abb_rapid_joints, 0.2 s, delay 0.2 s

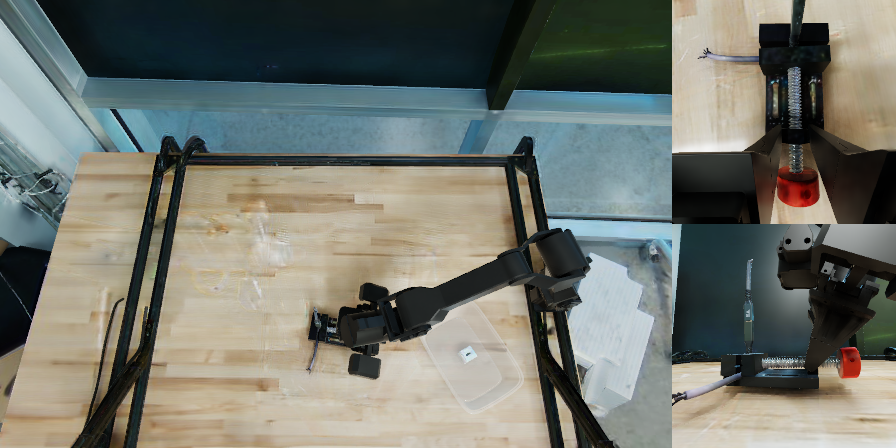R joints 16 113 74 -27 10 22, 436 92 34, 42 -7 -90, -15 -99 1, 20. Camera 469 306 1045, 1 -43 -90, -100 -2 0
MoveAbsJ [15.8,113.2,73.5,-26.9,10.3,22.1], vmax, fine, tool0;
g_MoveTo 20.0;

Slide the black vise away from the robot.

MoveAbsJ [15.6,113.7,74.9,-27.2,9.9,21.2], vmax, fine, tool0;
g_MoveTo 0.0;
